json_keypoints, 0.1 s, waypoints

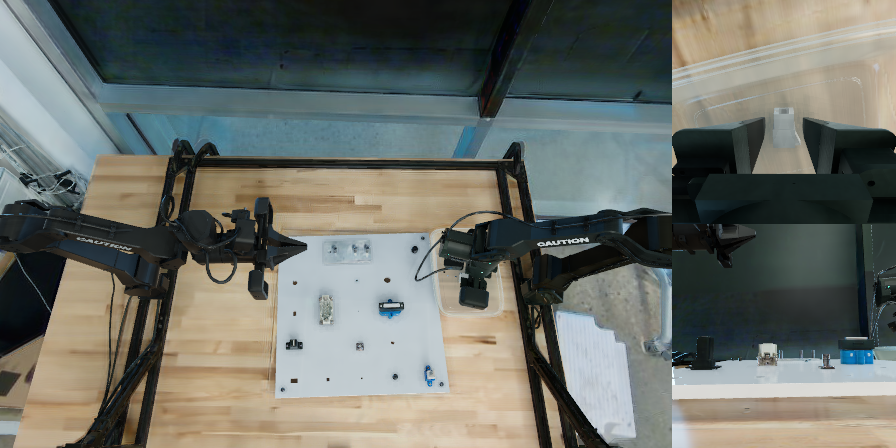R 151 -37 19, -1 0 -100, 21 98 0, 33. Camera 474 303 1049, 1 -42 -91, -100 -2 0
{"arm": {"points": [151.7, -37.1, 139.1, 145.6, -63.1, 19.2, 156.5, -11.3, 19.1]}}

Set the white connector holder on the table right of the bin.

{"arm": {"points": [151.8, -37.6, 138.1, 149.1, -47.1, 18.1, 153.3, -27.5, 18.1]}}
